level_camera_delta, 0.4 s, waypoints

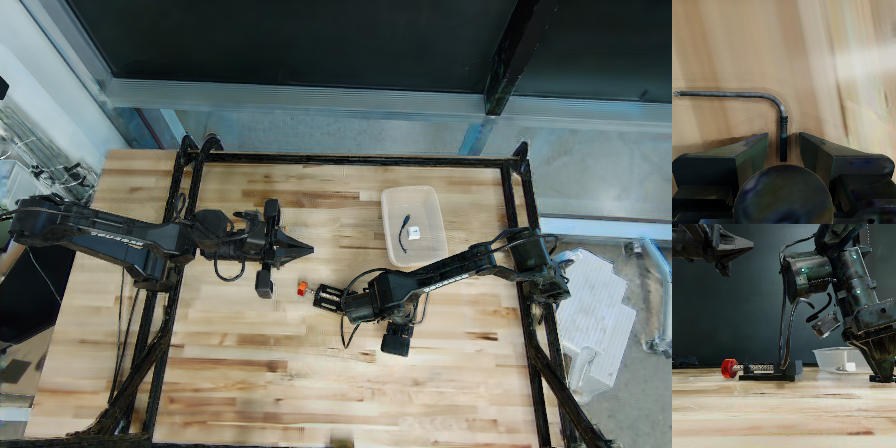R 160 1040 213, 25 97 -6, -25 1 -97, 28. Camera 1057, -1 91 41, 100 1 0

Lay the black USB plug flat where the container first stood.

R514453497502500509506
